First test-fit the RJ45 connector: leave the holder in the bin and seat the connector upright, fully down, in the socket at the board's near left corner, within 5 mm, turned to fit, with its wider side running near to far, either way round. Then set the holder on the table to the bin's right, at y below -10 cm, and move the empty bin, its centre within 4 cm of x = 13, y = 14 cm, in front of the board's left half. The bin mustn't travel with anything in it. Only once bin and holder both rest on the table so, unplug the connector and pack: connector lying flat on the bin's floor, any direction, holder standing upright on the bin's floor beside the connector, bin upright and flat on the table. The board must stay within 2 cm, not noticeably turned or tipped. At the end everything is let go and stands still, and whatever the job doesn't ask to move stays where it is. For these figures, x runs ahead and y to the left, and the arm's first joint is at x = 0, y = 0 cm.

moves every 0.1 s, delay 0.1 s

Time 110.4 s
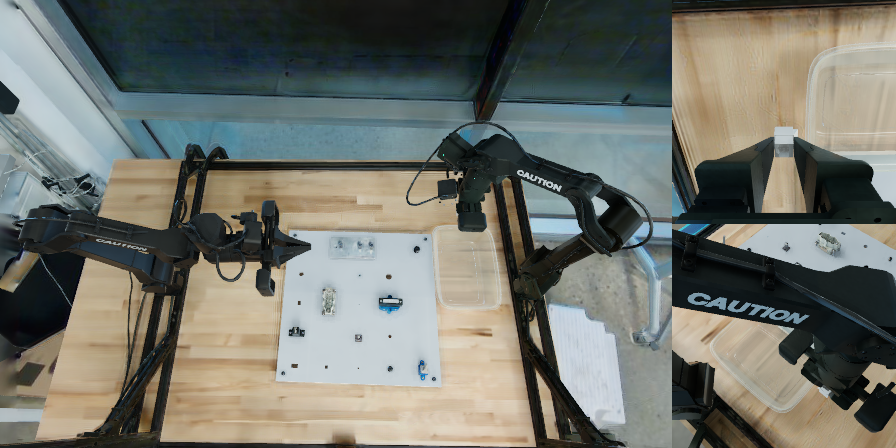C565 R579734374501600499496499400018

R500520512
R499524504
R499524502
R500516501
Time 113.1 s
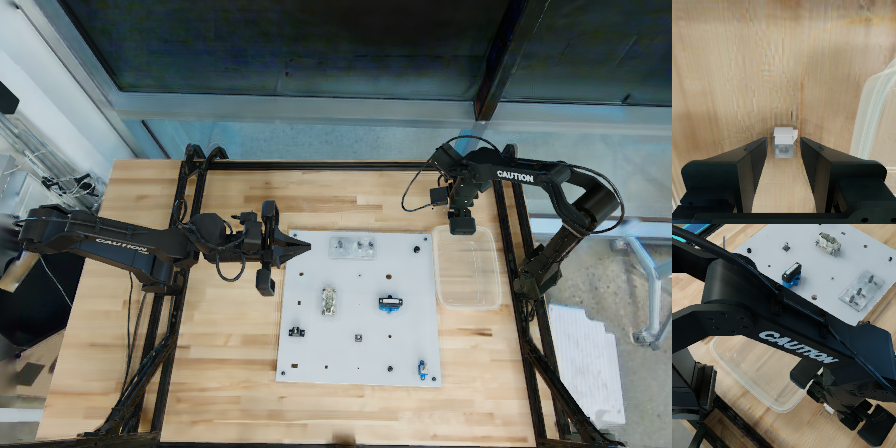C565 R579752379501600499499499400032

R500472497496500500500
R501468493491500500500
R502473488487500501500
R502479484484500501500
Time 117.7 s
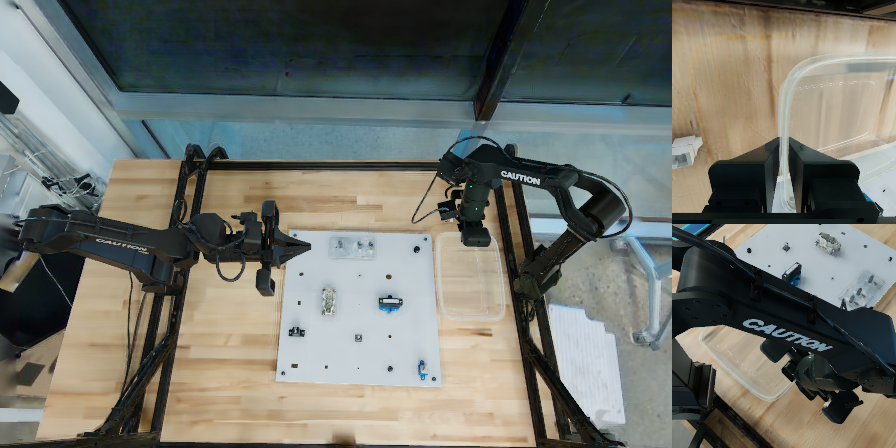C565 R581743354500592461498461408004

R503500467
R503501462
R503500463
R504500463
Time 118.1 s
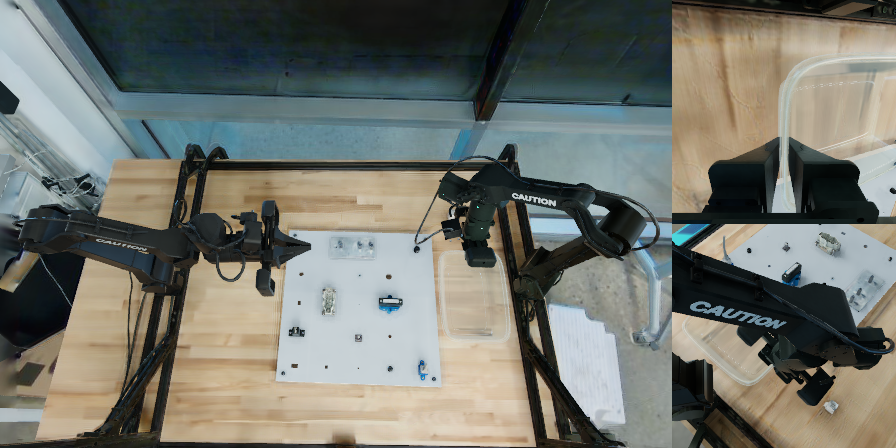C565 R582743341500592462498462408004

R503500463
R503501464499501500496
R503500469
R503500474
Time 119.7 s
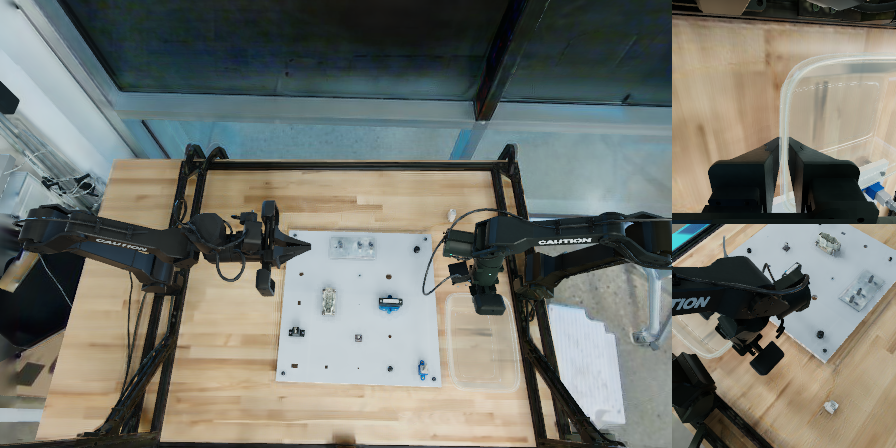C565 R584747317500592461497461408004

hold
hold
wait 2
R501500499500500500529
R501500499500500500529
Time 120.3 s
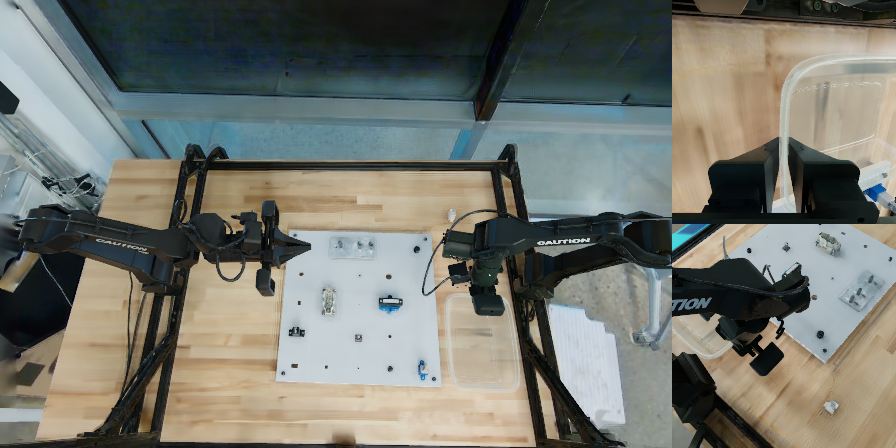C565 R584748317500592461497461408007

R500500500500500500522
hold
hold
hold
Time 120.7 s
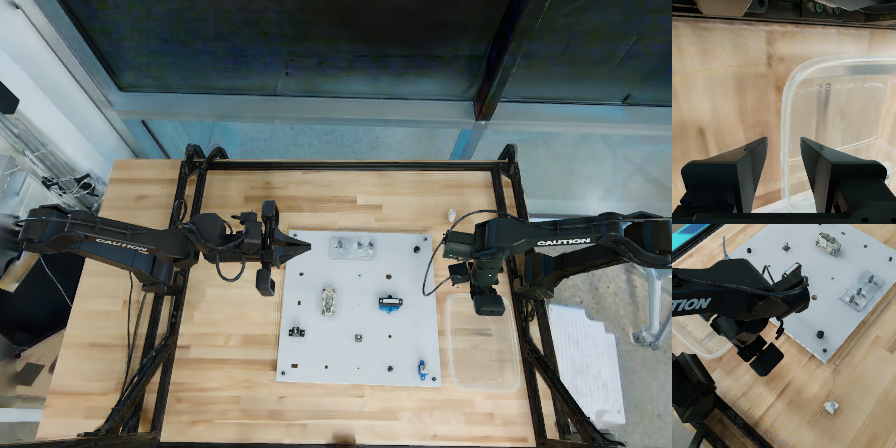C565 R584748317500592462497462408032

hold
R500489505
R500478509
R495473506497495505500
R490474500495491510500
R486481494494488513500
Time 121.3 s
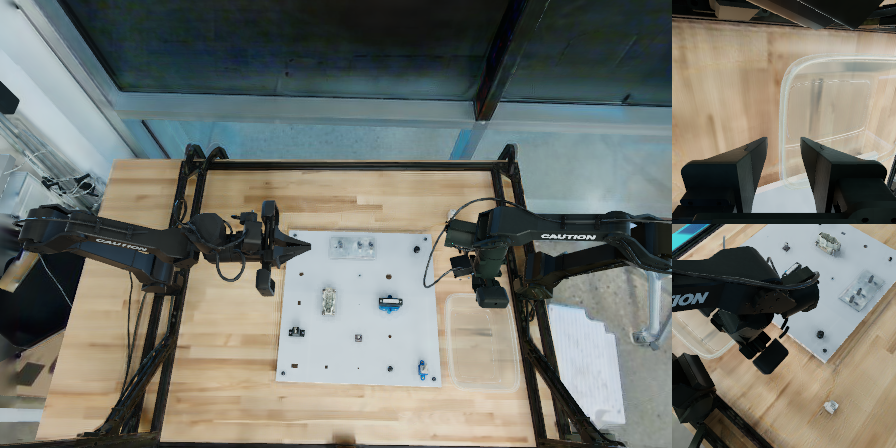C565 R583740319498591459502459409032

R487487489493487514500
R486490488493487514500
R486491488492487514500
R486492488493488514500
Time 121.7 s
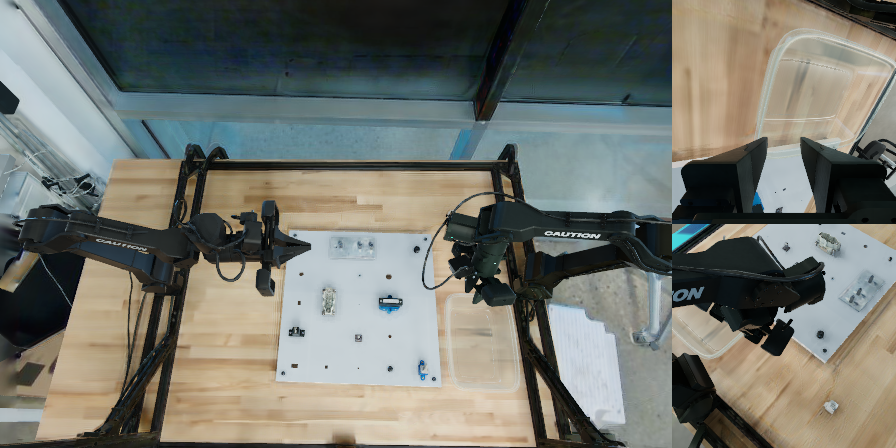C565 R578734315489586449525453415032

R486492487493487514500
R486493486493487513500
R485494486492487514500
R486495486492488514500
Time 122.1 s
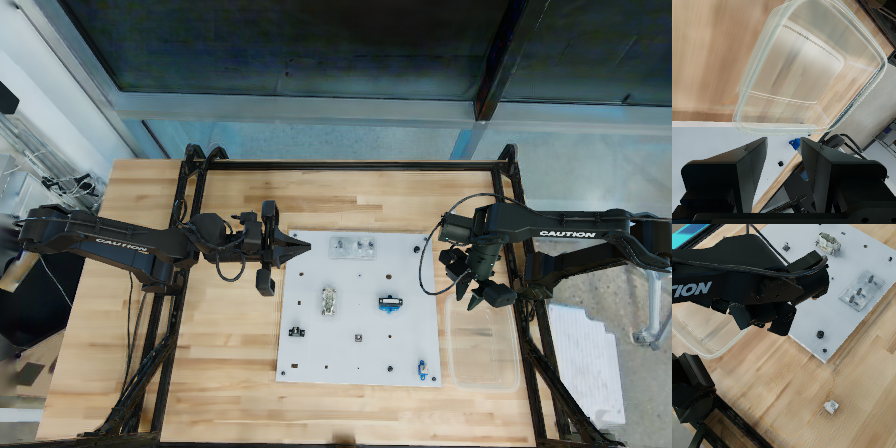C565 R572731310483577438548452427032

R486496485493488514500
R486498484493487514500
R486499484493487514500
R486500483493487514500
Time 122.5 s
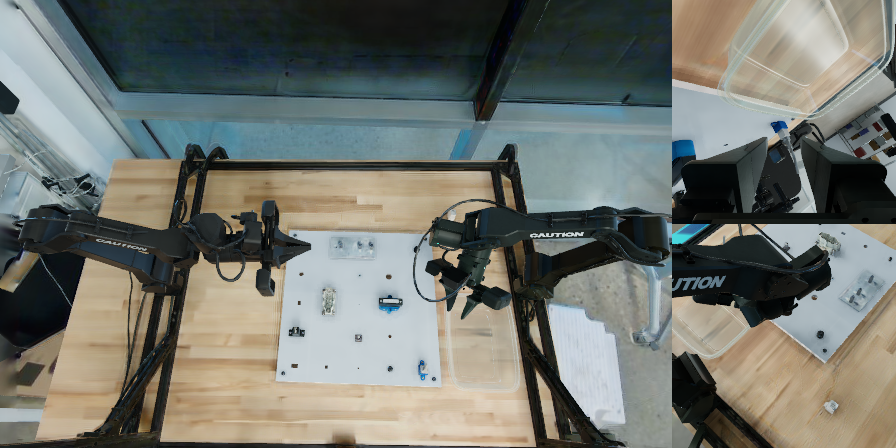C565 R566730304481567428569457441032

R486501483493487514500
R486502482492487514500
R486503482492487513500
R486502482493488513500
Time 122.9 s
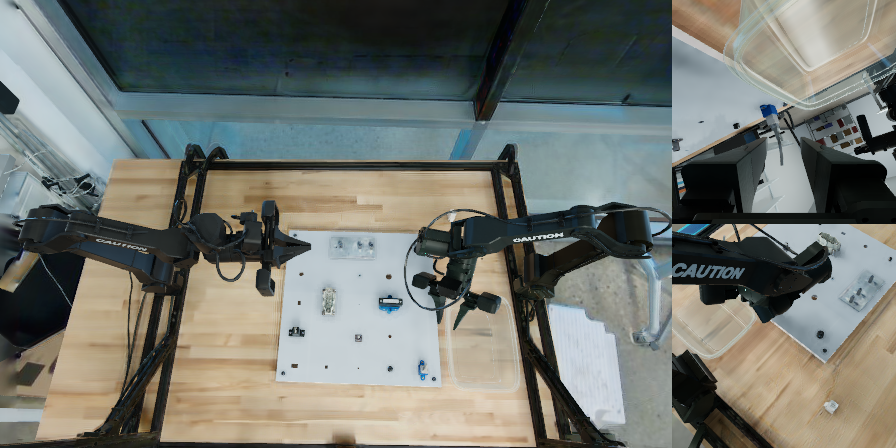C565 R560731297482555418585466459032

R486502482493488514500
R486502482493487514500
R486502484493488514500
R491501490495493509500
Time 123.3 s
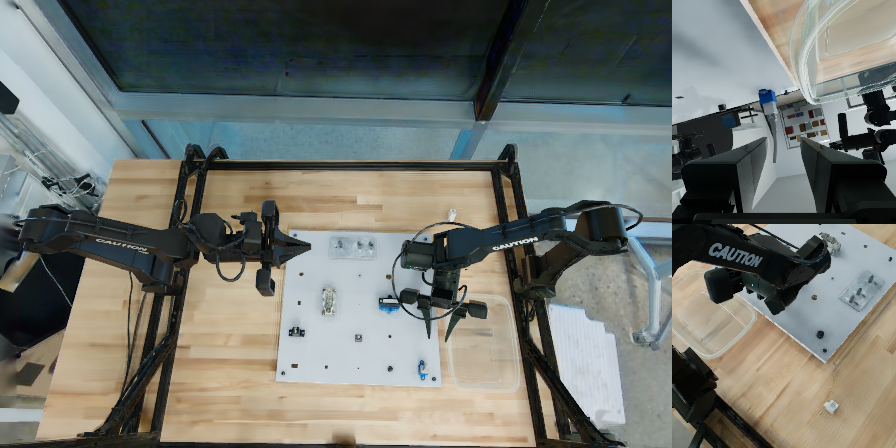C565 R555732290488544411595480477032

R493501491496494507500
R492501491497493507500
R493501490497493507500
R494501493497495506500
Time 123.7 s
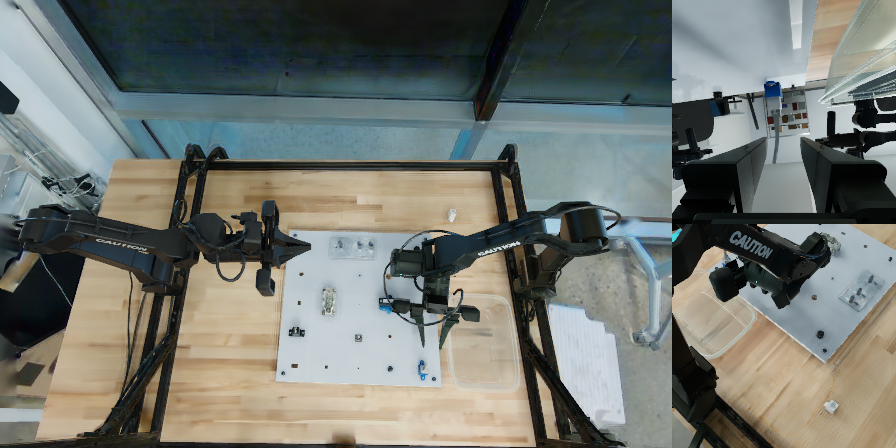C565 R551732286492537408599490488032

R497501496498497503500
R497501497499497503500
R497500496498497503500
R496500495498497504500
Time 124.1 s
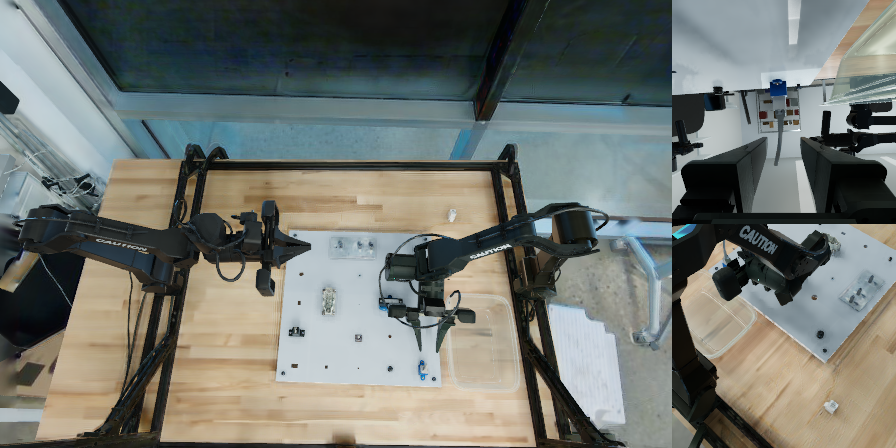C565 R550733284495535406600494492032

R496501495498497504500
R496501495498497504500
R498500497499498502500
hold
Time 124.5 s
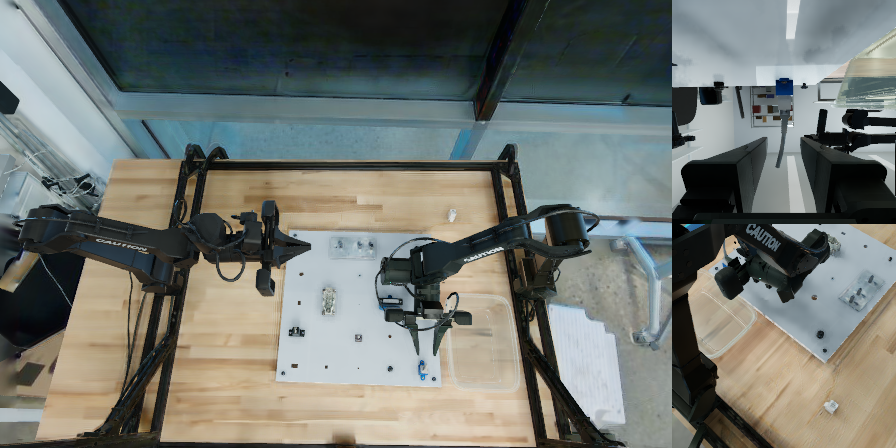C565 R548733283497532405600499496032

hold
hold
hold
R500502495
R499504490
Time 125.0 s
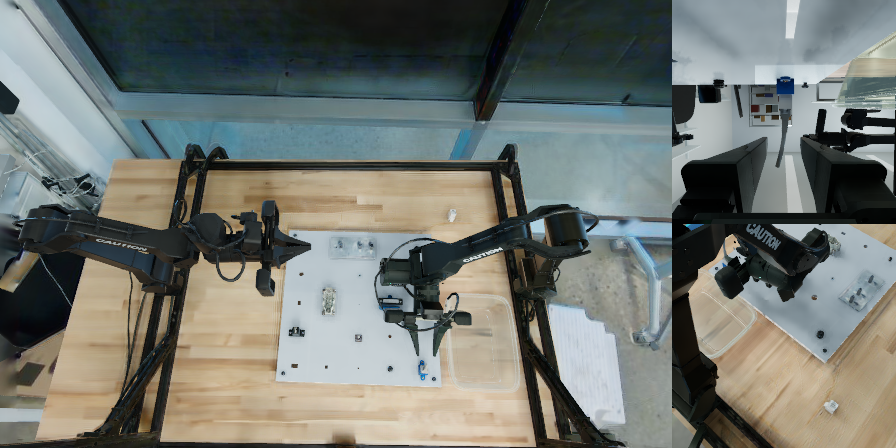C565 R548733282497532405600500497032

R500503492
R500502493
R500502493
R500503492
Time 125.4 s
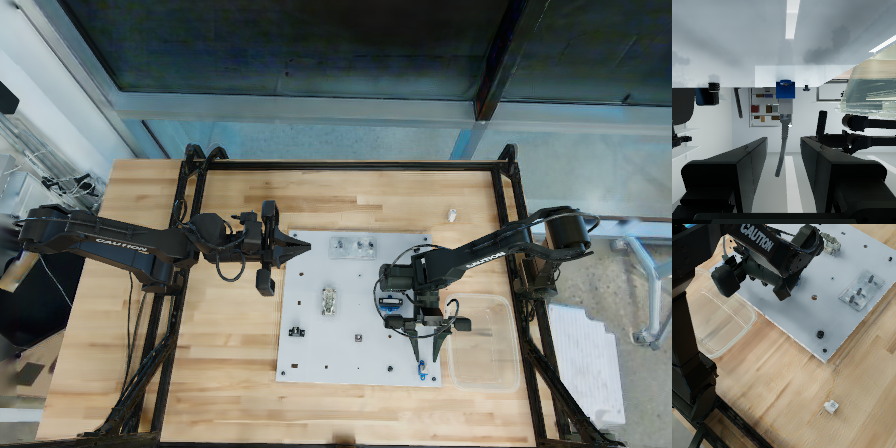C565 R548734279497532405600500497032

R500502494
R500502494
R500502495
R500502494
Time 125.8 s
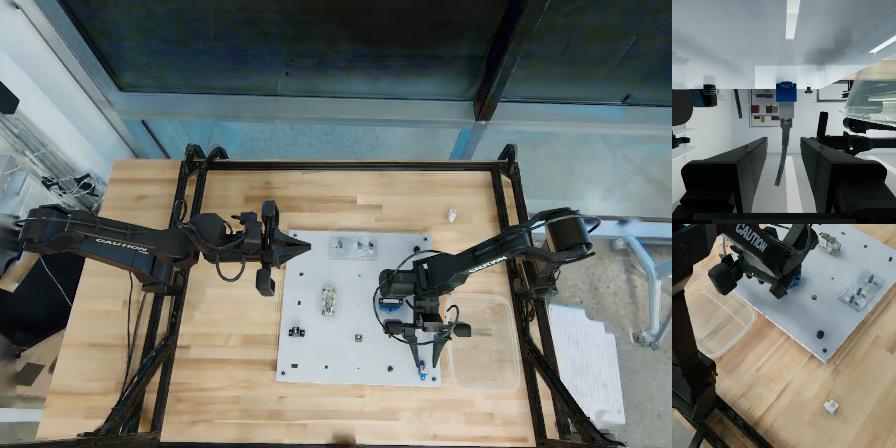C565 R548735276497532405600500497032

R500502495
R501501497500500500468
R501500499500500500468
R500500500500500500480
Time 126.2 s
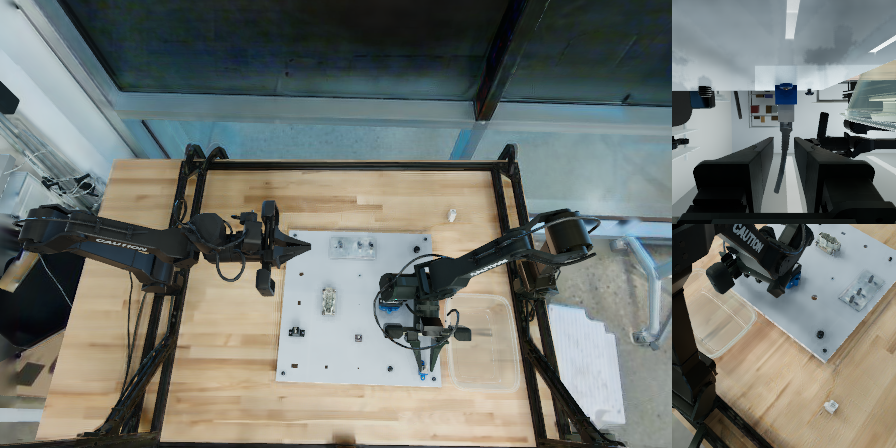C565 R548736275497532405600500497014

R500500500500500500493
R500500500500500500493
R500500500500500500493
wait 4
R500491500
R500482500
R504483503506500500493
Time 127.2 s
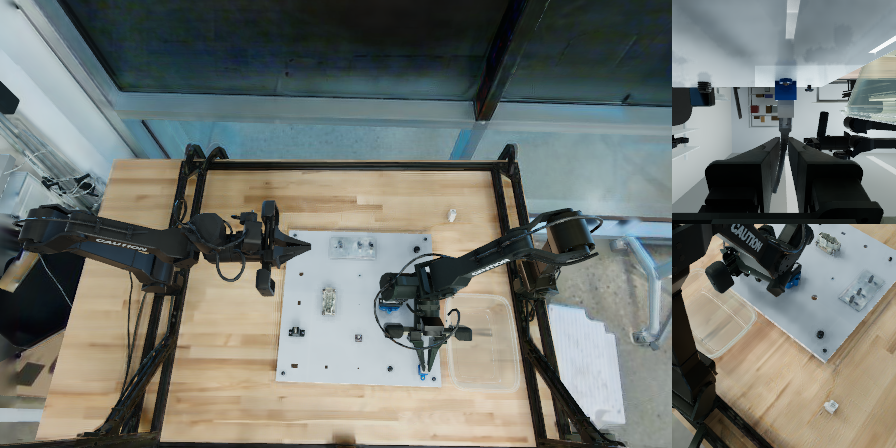C565 R548734275497532405600500497008

R509489505513500500493
R514496508518500500493
R514500509519501499493
R514501509520501499493
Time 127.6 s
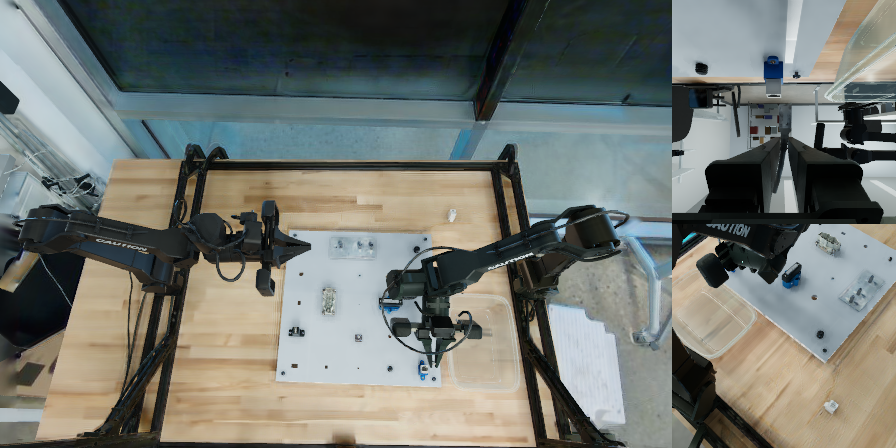C565 R552730277497548413600500497008

R515502509520500499493
R515502509520500499493
R515502509521501500493
R515501509521501500493
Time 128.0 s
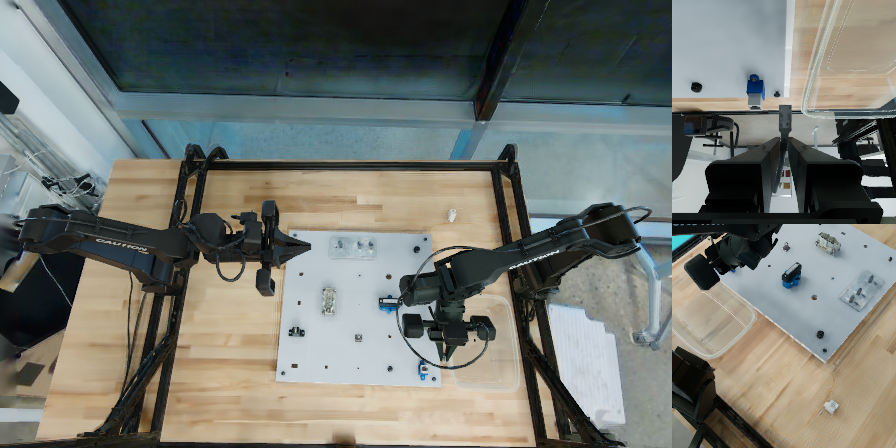C565 R558730280498571429600499497008

R515501510521501499493
R515501510520500499493
R515502510520501499493
R514503509520501500493
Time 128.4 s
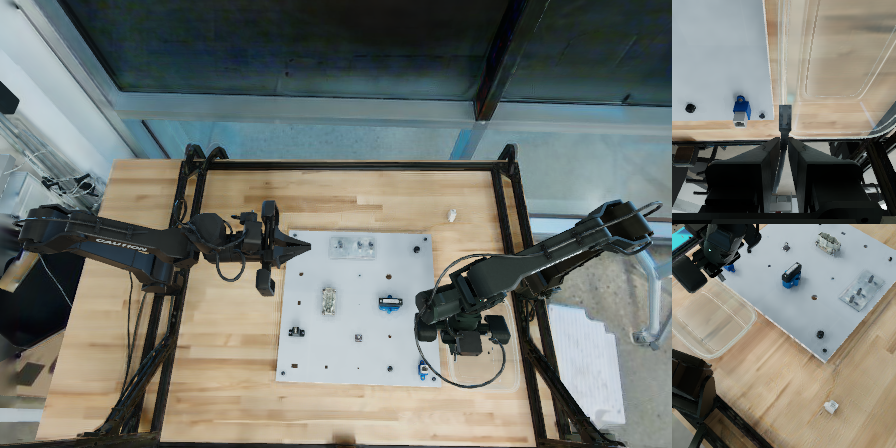C565 R564731284499588453600499497008

R515505509520501500493
R514508510520501499493
R515512510521500499493
R515520509521500499493
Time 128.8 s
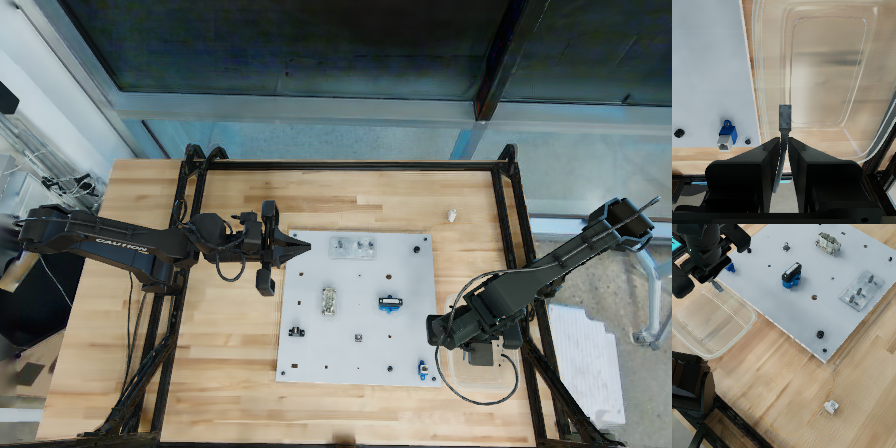C565 R570733288500598479600499496008

R514526508521500499493
R512529507517501499493
R509527506513501500493
R507523504509500499493
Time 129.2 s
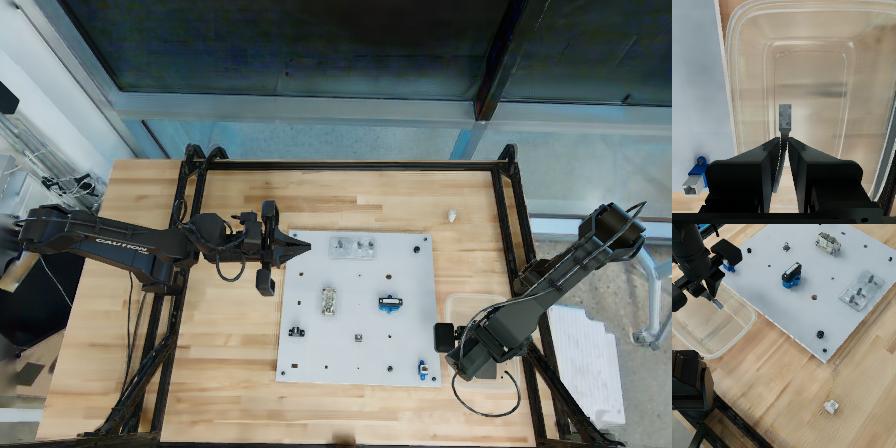C565 R575743291501600505600499496007

R505516503507500500493
R504513502506500500493
R503512502505500500493
R502510502504500500493
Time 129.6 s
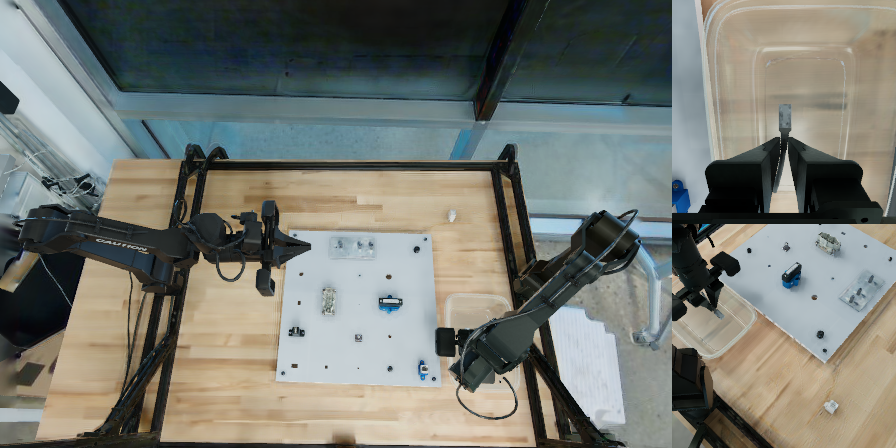C565 R577750292501599514600499496007

R503508502
R502505501502500500493
R501506500
R500506500
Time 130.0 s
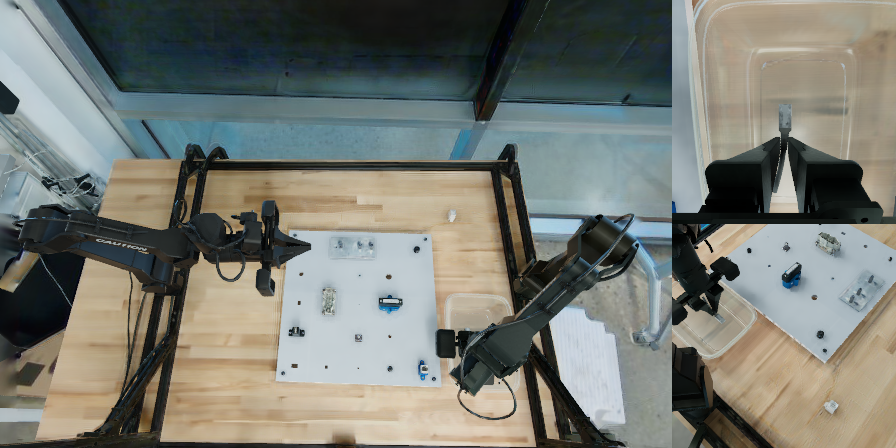C565 R578752292501598518600499496007

R500506500
R500506500
R500504500
hold
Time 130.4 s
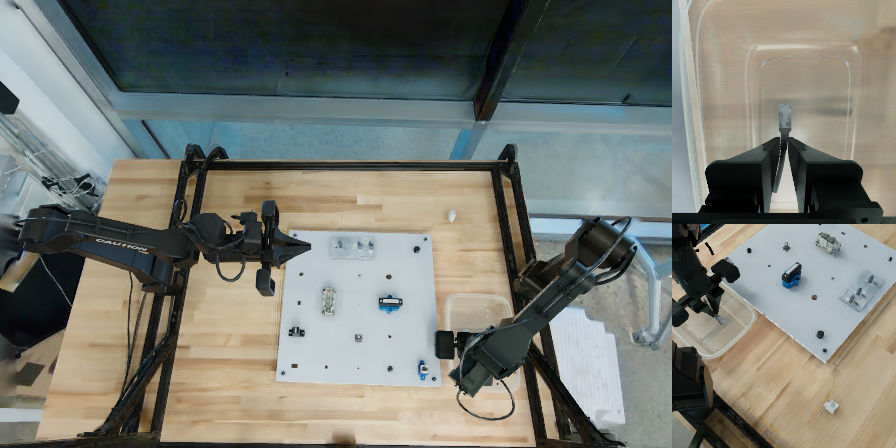C565 R578755292501598518600499496007

hold
hold
R501500501500500499517
R500499500500500500517
R500500500500500500514
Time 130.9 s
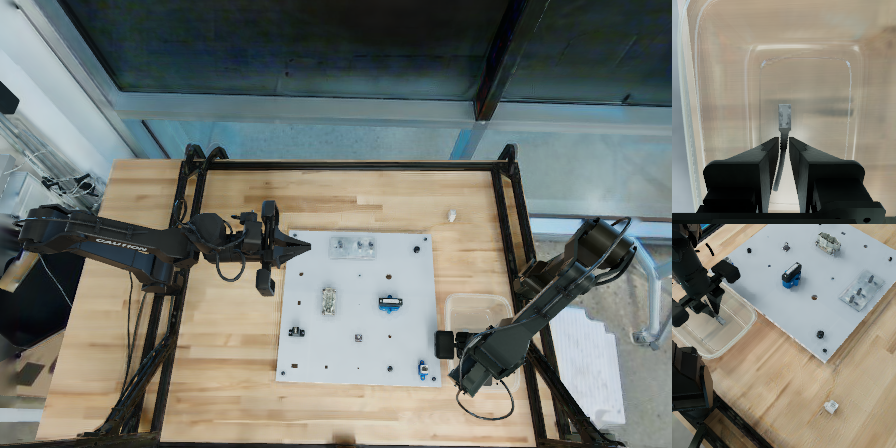C565 R578755292501598518600499496016

hold
hold
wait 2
R500487500
R500475500
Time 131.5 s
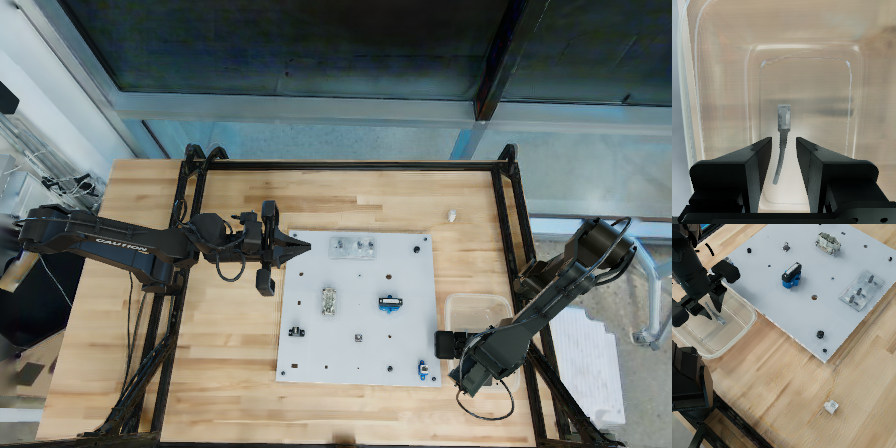C565 R578754292501598518600500496023

R500459502500501500500
R500450505499503501500
R500462518499510501512
R500478529498517502512
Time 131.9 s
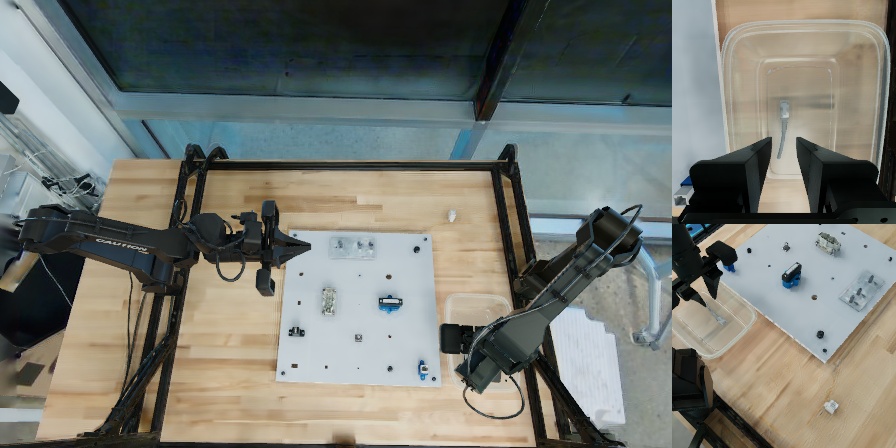C565 R578739294501598518600500493026

R499492534498520502507
R500498535498520502500
R500501535498520501500
R500500535498521501500
